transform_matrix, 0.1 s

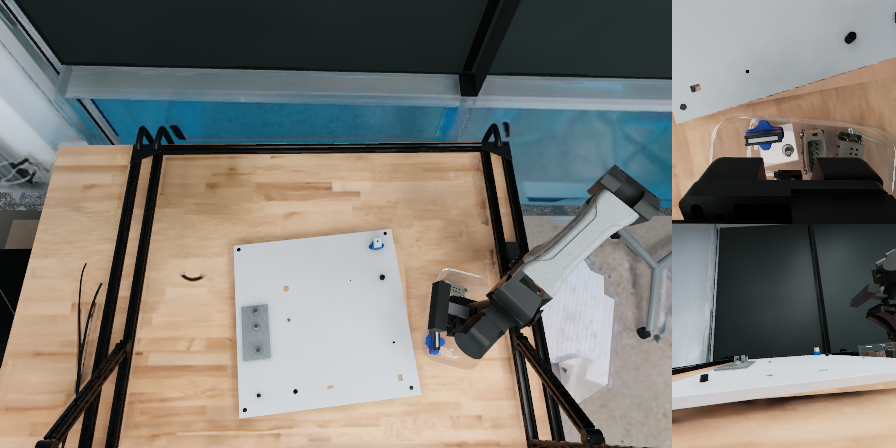R 153 119 65, 32 -8 -94, -19 -98 2, 11. Camera 446 308 1057, -2 -40 -92, -100 1 1
matrix: 0.929 -0.189 0.318 0.153 -0.173 -0.982 -0.081 0.119 0.327 0.020 -0.945 0.065; gripper: 0.011

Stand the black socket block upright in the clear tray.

matrix: 0.928 -0.189 0.321 0.154 -0.171 -0.982 -0.082 0.119 0.331 0.021 -0.944 0.063; gripper: 0.000
